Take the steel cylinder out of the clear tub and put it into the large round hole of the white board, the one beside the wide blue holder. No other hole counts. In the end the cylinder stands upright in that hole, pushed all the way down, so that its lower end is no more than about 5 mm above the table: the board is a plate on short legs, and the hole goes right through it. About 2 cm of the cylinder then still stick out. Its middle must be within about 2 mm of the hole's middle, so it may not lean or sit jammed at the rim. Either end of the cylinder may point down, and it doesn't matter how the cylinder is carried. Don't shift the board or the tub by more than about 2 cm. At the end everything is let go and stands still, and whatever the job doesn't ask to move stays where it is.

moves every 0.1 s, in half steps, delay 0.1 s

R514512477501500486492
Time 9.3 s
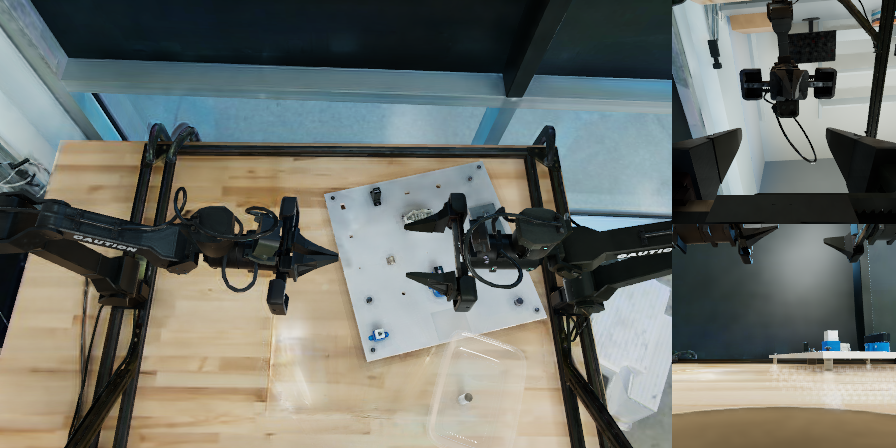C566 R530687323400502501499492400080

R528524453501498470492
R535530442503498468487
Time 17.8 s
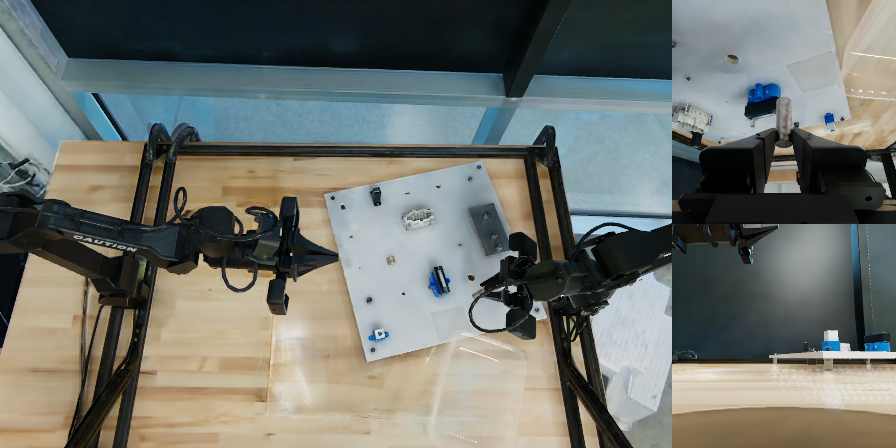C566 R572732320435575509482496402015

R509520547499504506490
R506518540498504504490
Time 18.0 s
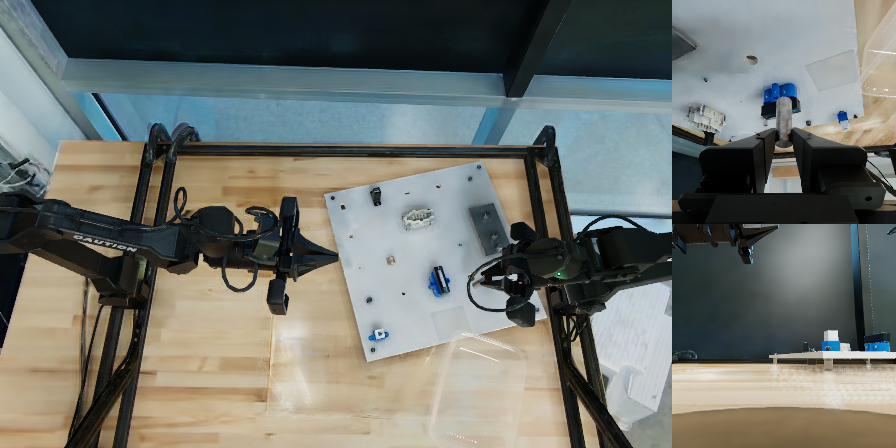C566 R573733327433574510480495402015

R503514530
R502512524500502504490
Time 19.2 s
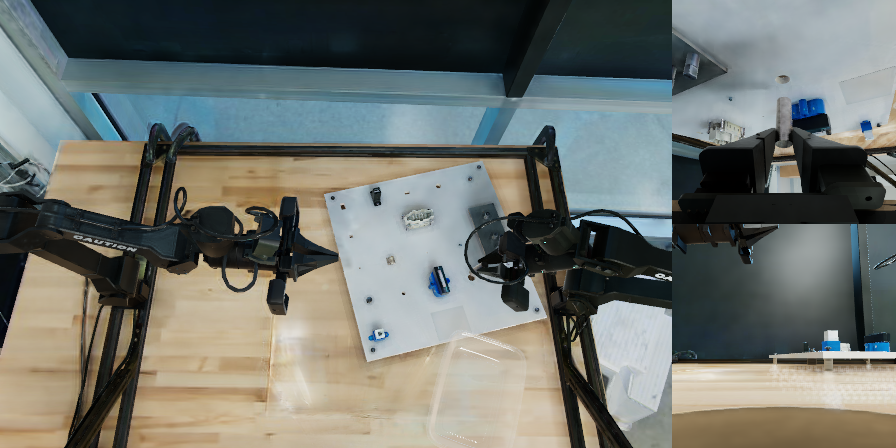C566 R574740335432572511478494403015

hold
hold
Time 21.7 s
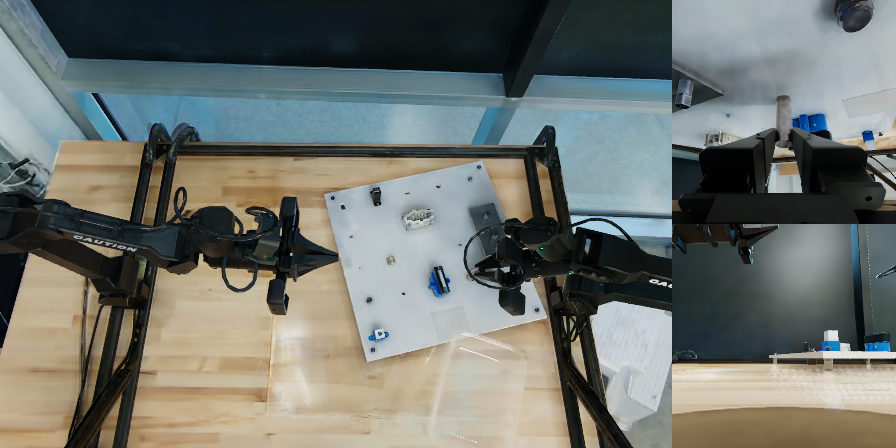C566 R574746335430570511479494403015

hold
R502502500
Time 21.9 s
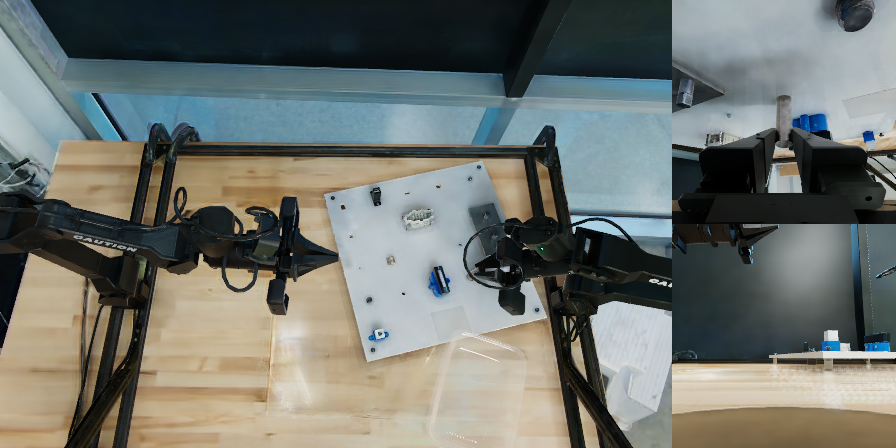C566 R574746335430571511478494403015

R504502500
R506502499
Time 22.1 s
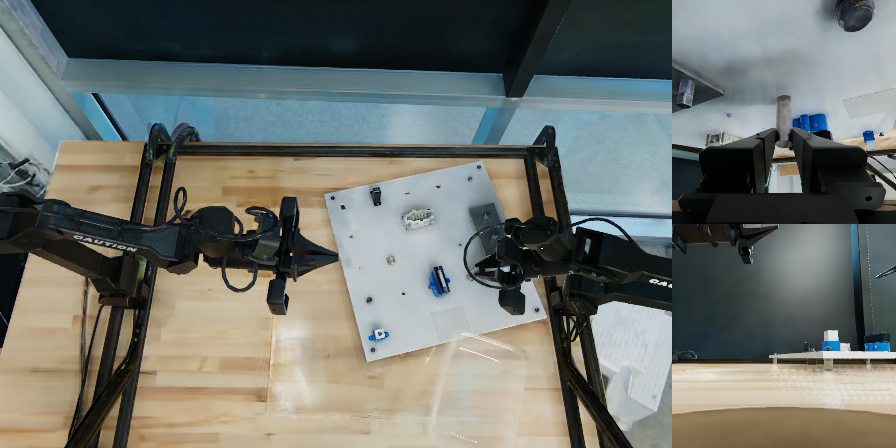C566 R575746335430571511478494403015

R506502499
R506502499
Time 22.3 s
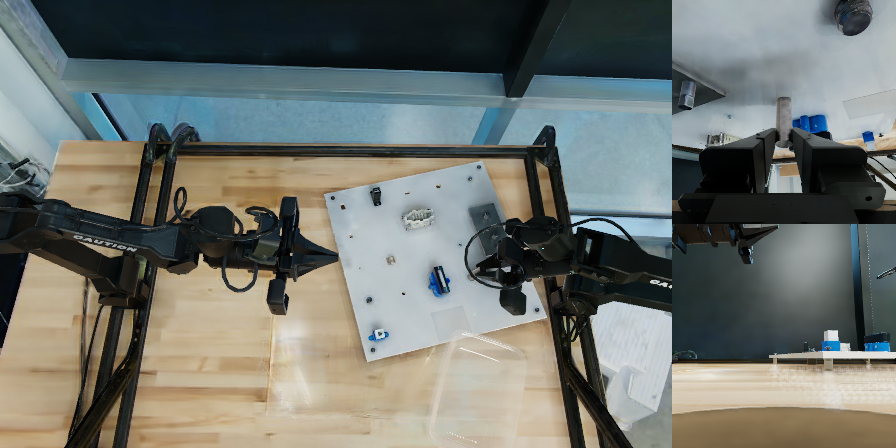C566 R575746335430571511478494403015

R506504499
R506504501
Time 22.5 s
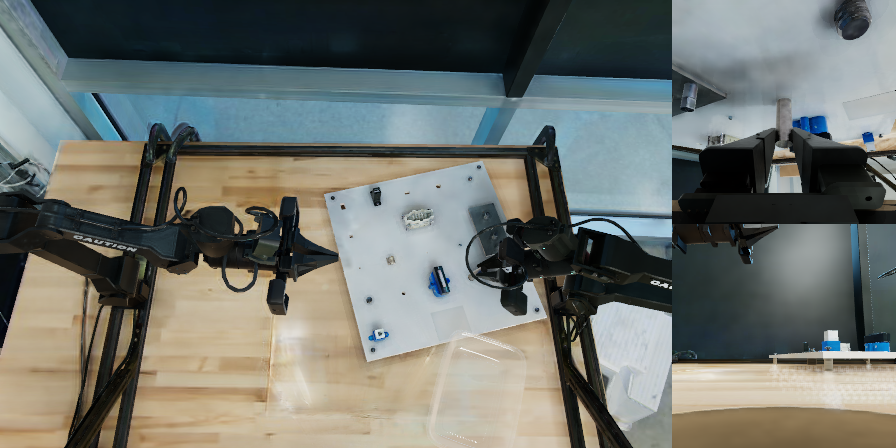C566 R576746335430571511478494403015

R506504499
R506502499
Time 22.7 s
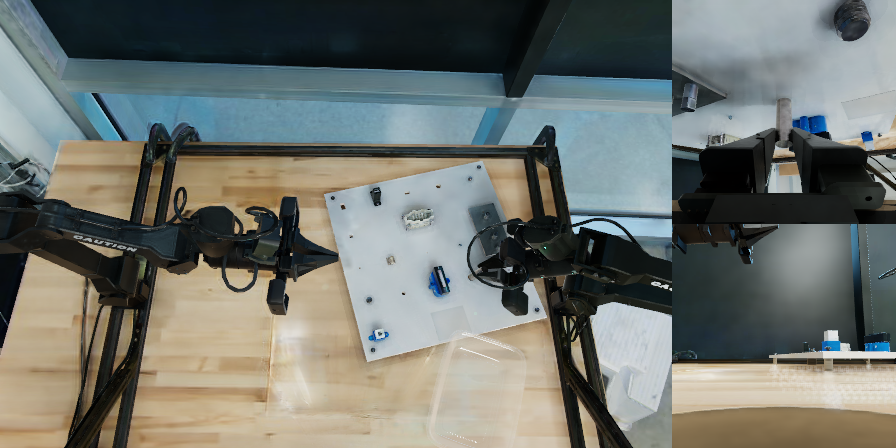C566 R576746335430570511479494402015

R500500500
R500500500
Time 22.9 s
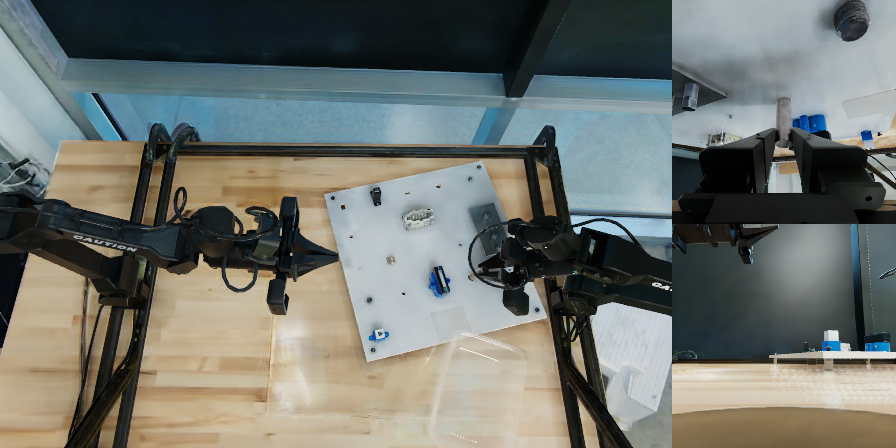C566 R576746335429570511479494402015

hold
hold
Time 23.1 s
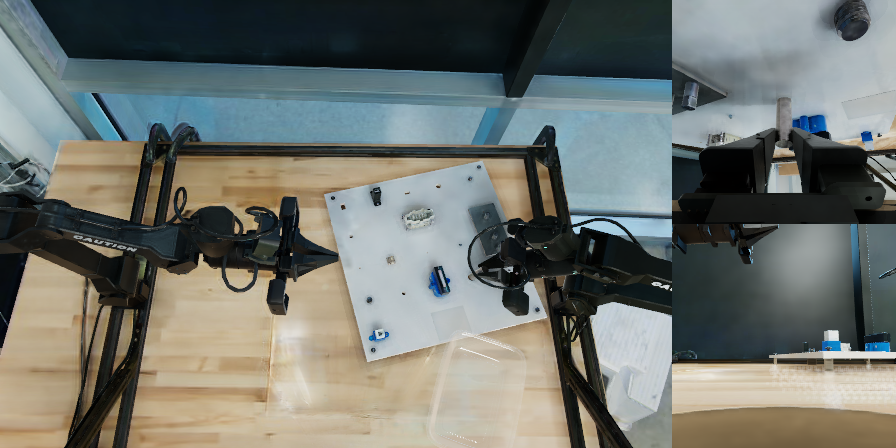C566 R576746335430570511479494402015

hold
R502504500
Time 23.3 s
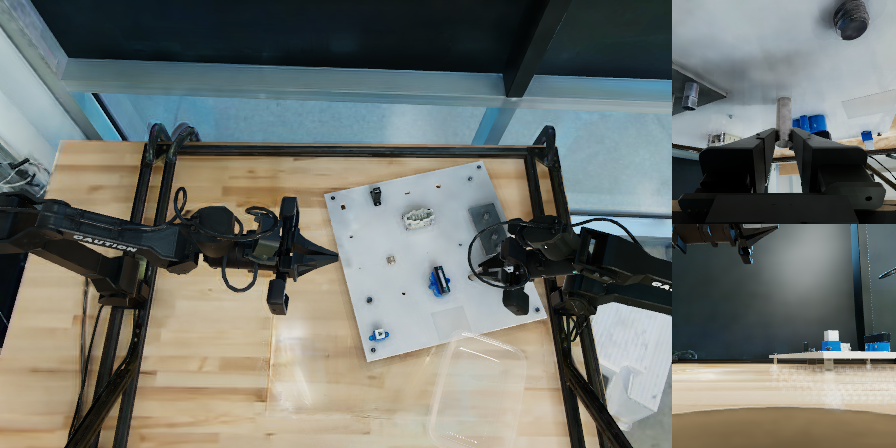C566 R576746335430570511479494402015

R504506498
R500504496501500490490
R496508498500500478490
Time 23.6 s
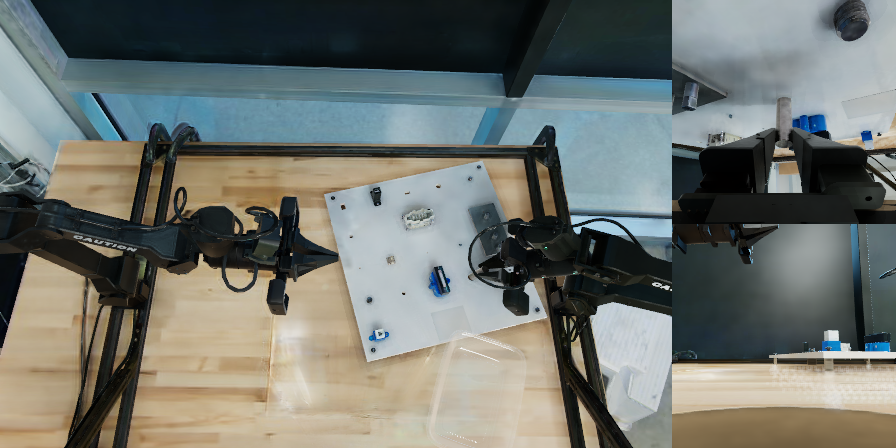C566 R576746335430571511479495402015

R494508501499500472490
R494508501499500470490
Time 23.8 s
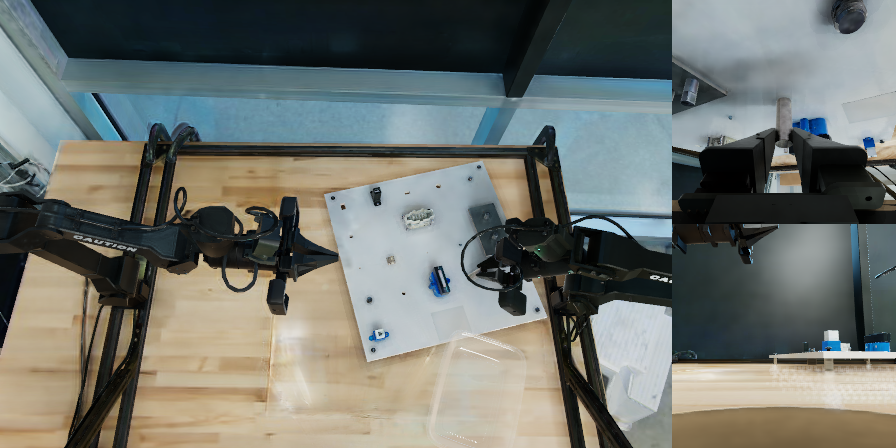C566 R576746335434574512478496403015

R494508501499500470490
R494506499499500470490
